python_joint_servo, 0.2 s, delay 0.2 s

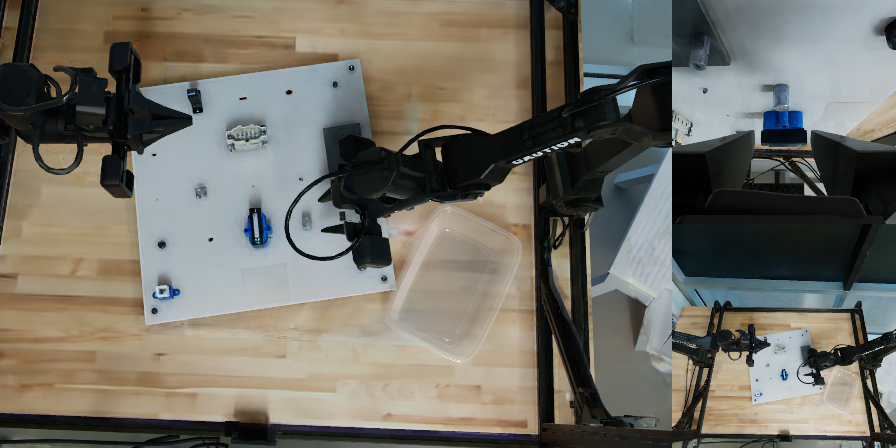R joints 8 82 33 7 0 0, 363 52 90, 74 10 -67, -14 99 0, 42. Camera 342 327 1142, 1 -24 -97, -100 -2 0
arm.servo_j([0.144, 1.434, 0.579, 0.115, 0.003, 0.004])
arm.gripper.move(0.042)

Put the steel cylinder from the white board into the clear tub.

arm.servo_j([0.143, 1.570, 0.760, -0.079, 0.000, -0.003])
arm.gripper.move(0.037)
